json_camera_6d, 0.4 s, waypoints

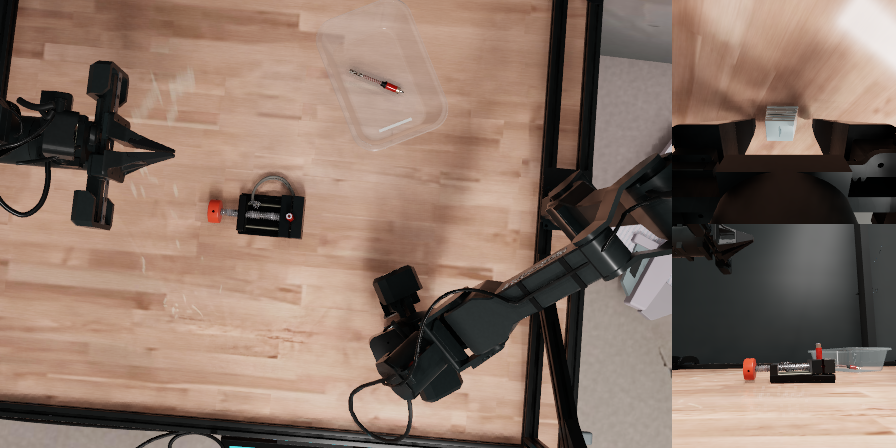R 94 167 1027, -32 21 92, 39 92 -7, 59. Camera 1054, 0 -8 -100
{"arm": {"position": [0.094, 0.167, 1.027], "rotation": [0.863, -0.339, 0.373, 0.391, 0.918, -0.071], "gripper": 0.059}}

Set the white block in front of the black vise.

{"arm": {"position": [0.094, 0.167, 1.027], "rotation": [0.865, -0.341, 0.368, 0.392, 0.917, -0.072], "gripper": 0.019}}
